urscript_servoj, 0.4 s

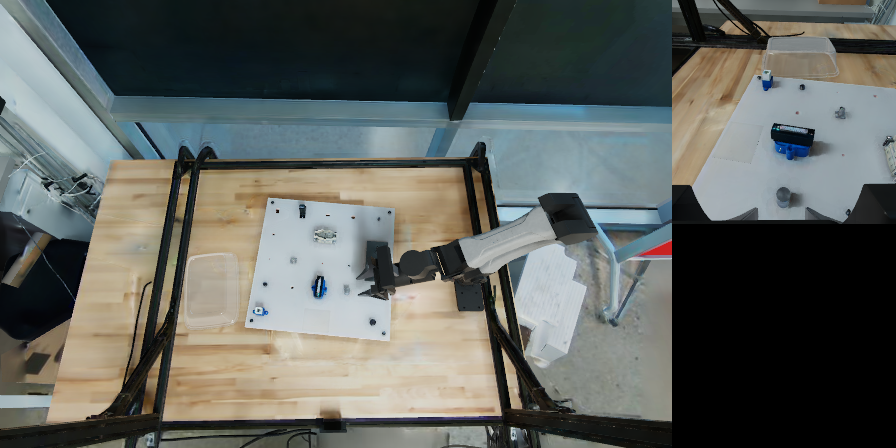R joints 12 58 18 14 8 3, 302 45 88, 90 6 -43, 7 -100 1, 40. Camera 378 296 1078, -1 -40 -92, -100 2 1
servoj([0.2128, 1.0043, 0.3057, 0.2480, 0.1318, 0.0586])
rq_move(117)

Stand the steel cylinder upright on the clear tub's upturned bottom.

servoj([0.1979, 1.1290, 0.3173, 0.3586, 0.1192, 0.0511])
rq_move(115)
